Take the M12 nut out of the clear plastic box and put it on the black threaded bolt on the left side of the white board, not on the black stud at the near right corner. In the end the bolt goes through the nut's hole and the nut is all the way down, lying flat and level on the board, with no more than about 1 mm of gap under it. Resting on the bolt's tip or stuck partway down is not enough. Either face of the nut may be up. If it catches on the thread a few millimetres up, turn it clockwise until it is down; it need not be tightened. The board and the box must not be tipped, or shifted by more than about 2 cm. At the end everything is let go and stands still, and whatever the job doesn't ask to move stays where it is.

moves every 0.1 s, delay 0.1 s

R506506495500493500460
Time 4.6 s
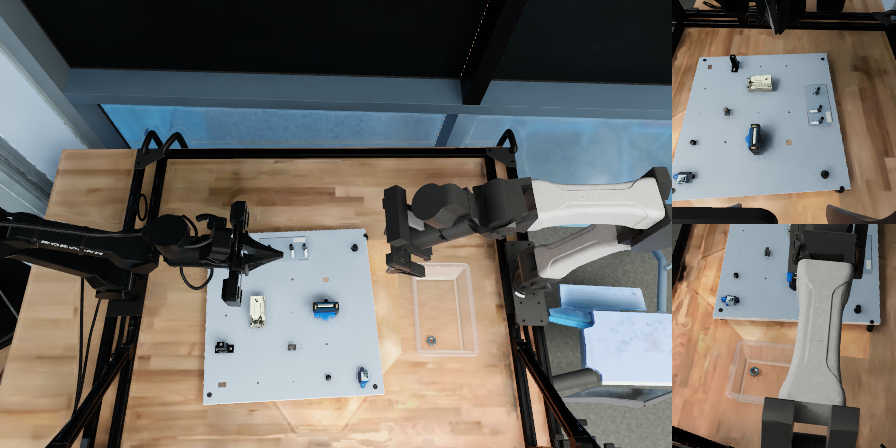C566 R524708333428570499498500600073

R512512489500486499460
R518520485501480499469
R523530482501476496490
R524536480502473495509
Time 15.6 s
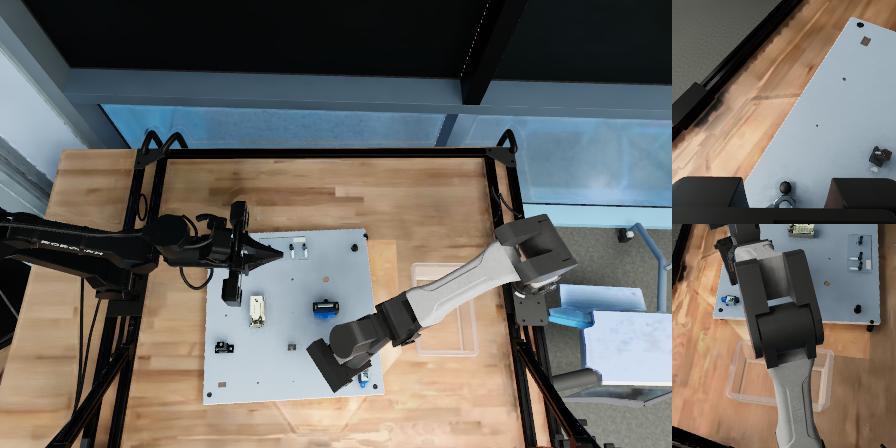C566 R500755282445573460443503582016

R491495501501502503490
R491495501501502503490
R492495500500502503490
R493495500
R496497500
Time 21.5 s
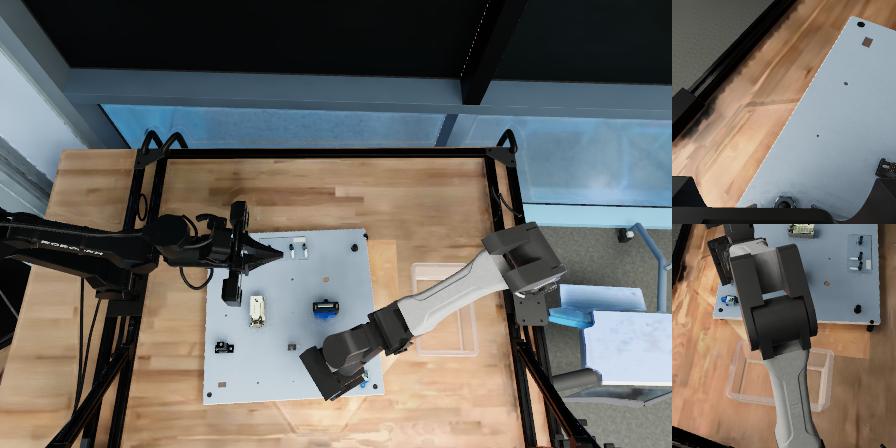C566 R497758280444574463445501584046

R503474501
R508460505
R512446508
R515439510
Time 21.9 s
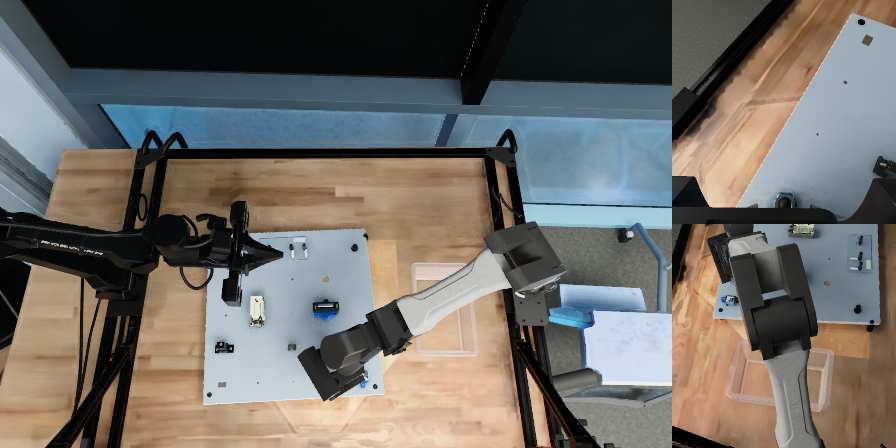C566 R497757280446576464446502584045

R514435510498499504500
R509449507498499505500
R507467506499499503500
R506482506
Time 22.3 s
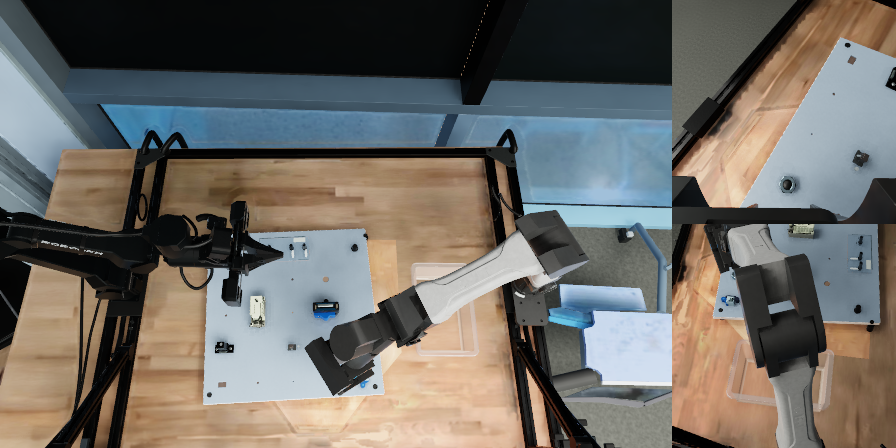C566 R501742282445575463445502584045

R505487505
R502486504
R501485503499499503500
R500484503499500503500
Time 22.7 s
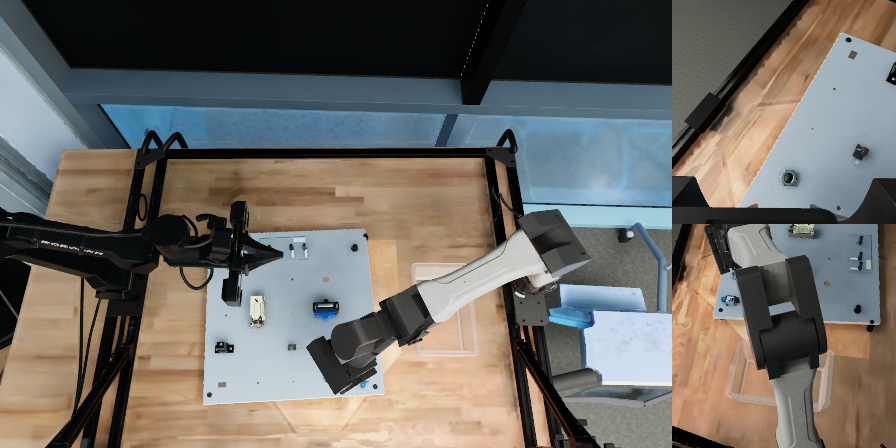C566 R502742283447577464446502584045

R499485502499500503500
R499489501499499503500
R499496500
hold
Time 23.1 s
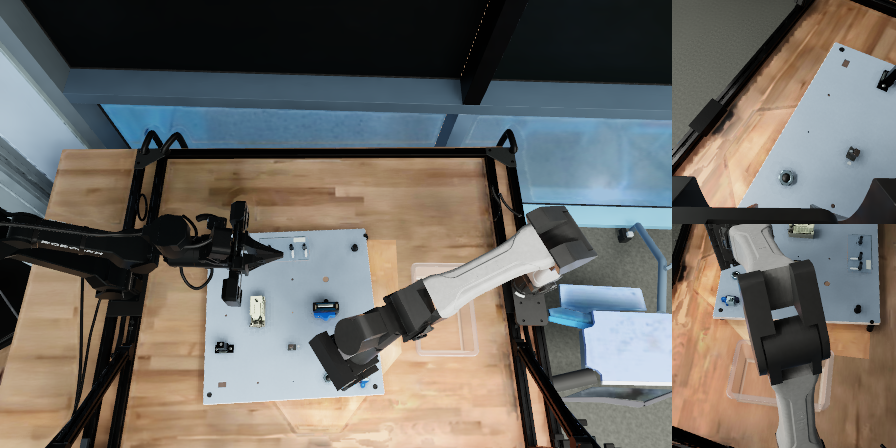C566 R502738283445575463446501584045

R500503499
R500503499
R500502499
R500502499
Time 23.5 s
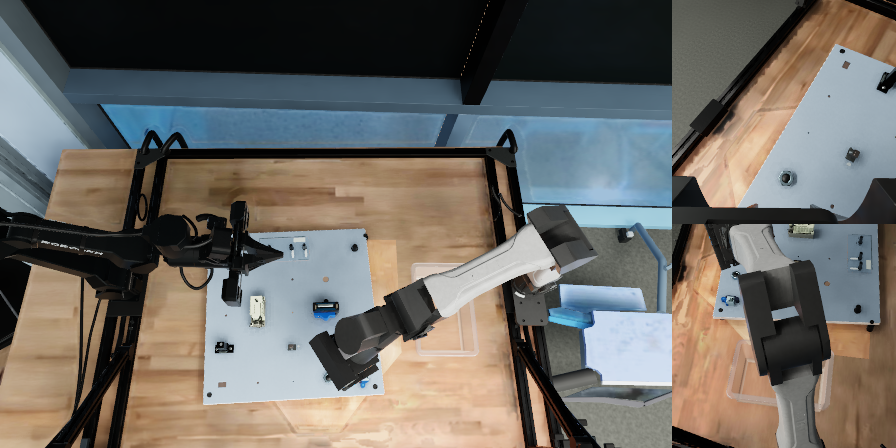C566 R502738283445575463445501584045

R500502499
R500502499
R500502499
R500502500
R500502500
R500502500
R500502500
R500502500
R500502500
R500502500
R500502500
R500503500
R501503500
R501503500
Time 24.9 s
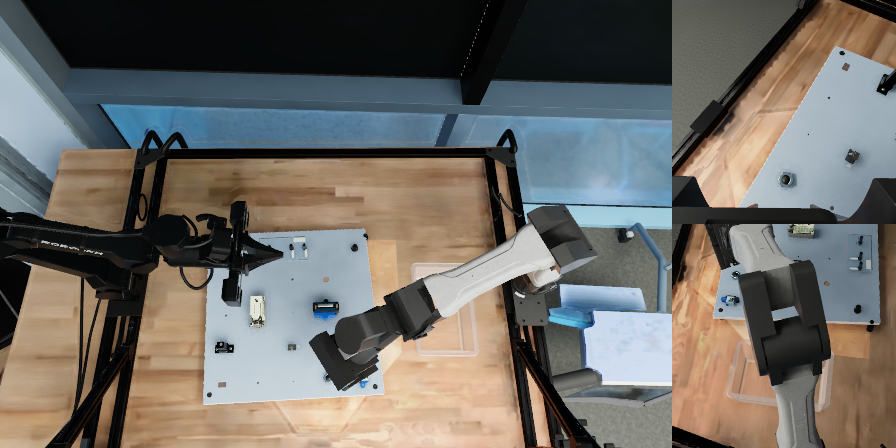C566 R502738283444574462445501584045

R501503500
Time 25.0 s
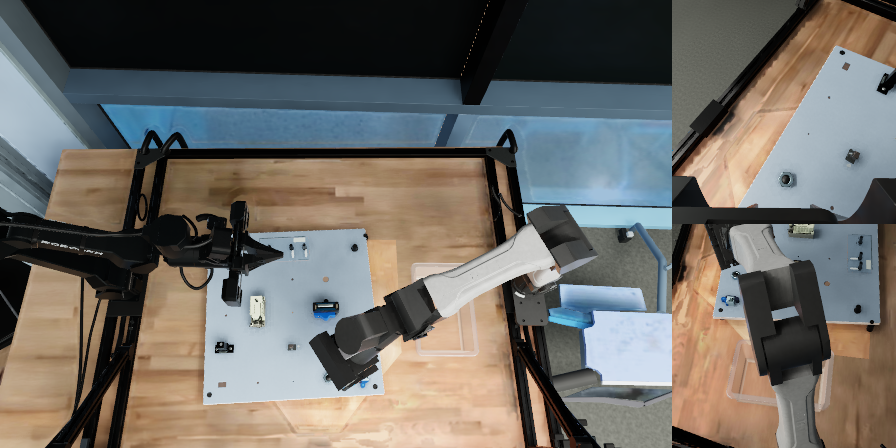C566 R502738283444574462445501584045

done
